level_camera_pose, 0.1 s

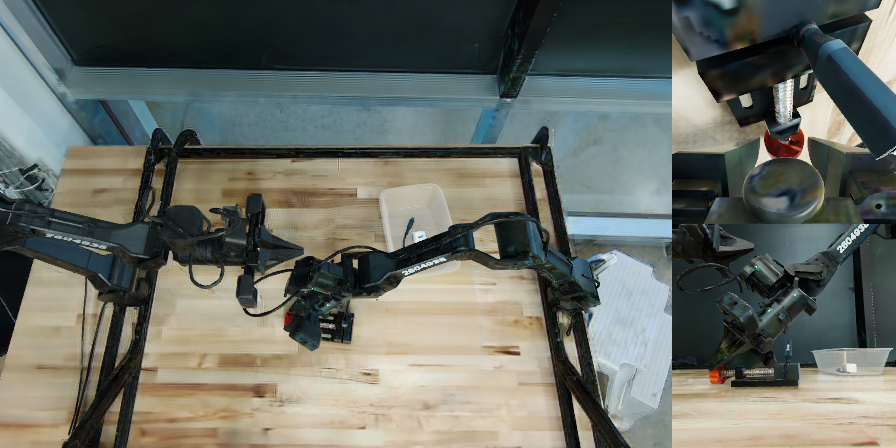R -112 1016 264, -68 70 -21, -14 -40 -90, 44. Camera 1042, -2 90 43, 100 2 0
R472754316432570479486460410044

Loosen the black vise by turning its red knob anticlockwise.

R472754316434575494484477404044
